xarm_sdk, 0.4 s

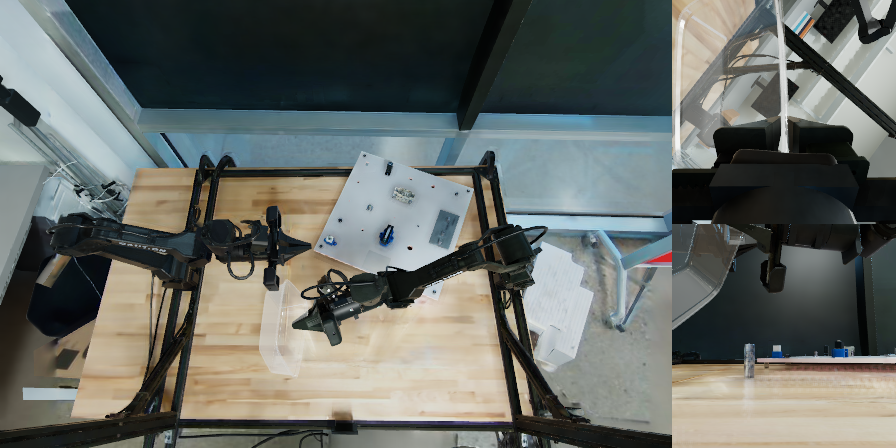R 565 147 210, 94 32 -11, -12 61 78, 4. Camera 461 279 1046, 2 -41 -91, -100 1 -2
arm.set_servo_cartesian([564.9, 146.8, 209.7, 97.7, 37.7, 113.4])
arm.set_gripper_position(41)

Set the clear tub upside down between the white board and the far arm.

arm.set_servo_cartesian([609.8, 119.5, 184.5, 81.0, 51.3, 107.1])
arm.set_gripper_position(0)
